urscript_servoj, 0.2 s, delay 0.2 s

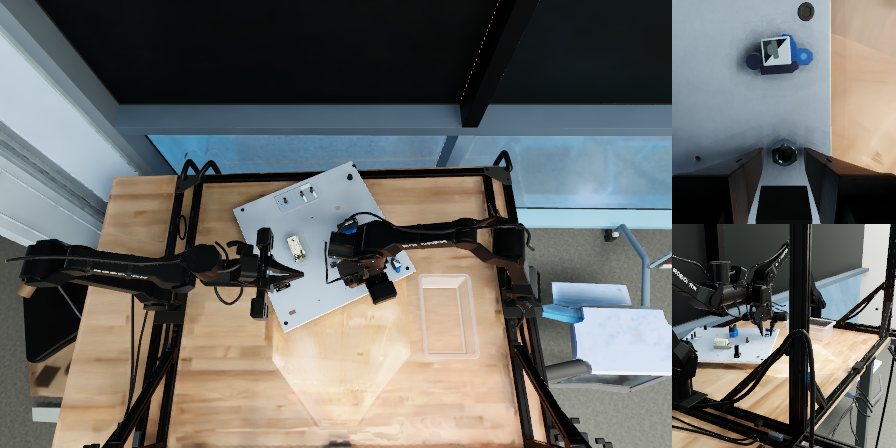R joints -9 117 85 -58 -3 -28, 375 -52 44, 2 5 -100, -33 94 4, 32. Camera 433 229 1079, 3 -38 -92, -100 0 -3
servoj([-0.1585, 2.0412, 1.4827, -1.0092, -0.0529, -0.4927])
rq_move(154)

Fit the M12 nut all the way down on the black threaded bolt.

servoj([-0.1575, 2.0314, 1.5231, -1.0669, -0.0473, -0.4913])
rq_move(126)
